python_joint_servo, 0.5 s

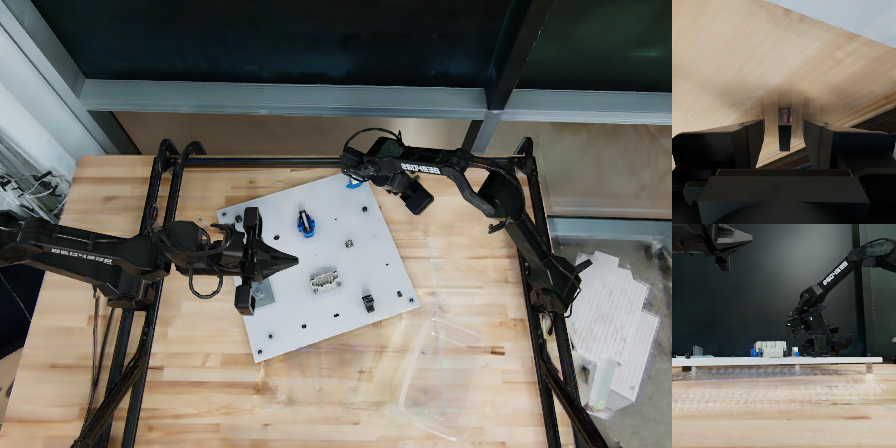R joints -34 137 103 -67 32 110, 290 -301 13, -43 -35 -83, 64 -77 -1, 31. Camera 451 293 1053, 2 -42 -91, -100 -1 -1
arm.servo_j([-0.586, 2.387, 1.798, -1.177, 0.555, 1.919])
arm.gripper.move(0.031)

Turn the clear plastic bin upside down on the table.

arm.servo_j([-0.573, 2.334, 1.917, -1.352, 0.554, 1.935])
arm.gripper.move(0.032)
